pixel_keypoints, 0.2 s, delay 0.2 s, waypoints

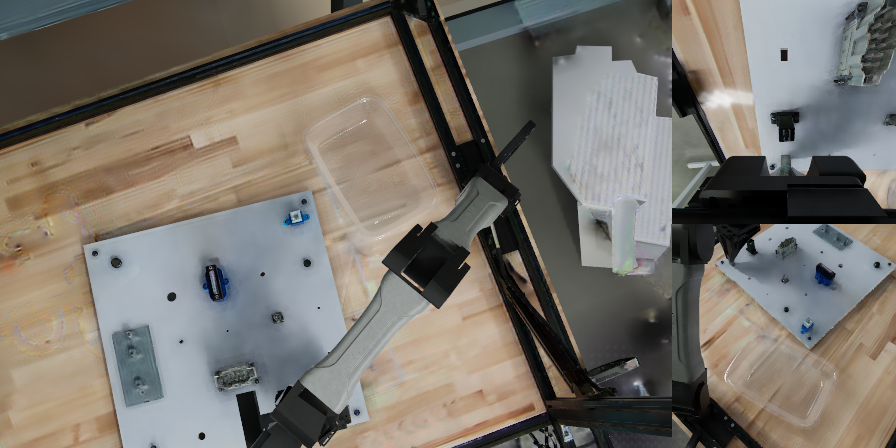R 12 272 1352, 4 17 98, -23 -96 18, 13. Camera 1442, 0 -19 -98

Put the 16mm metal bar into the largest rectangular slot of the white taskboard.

R497767502507774503503754501
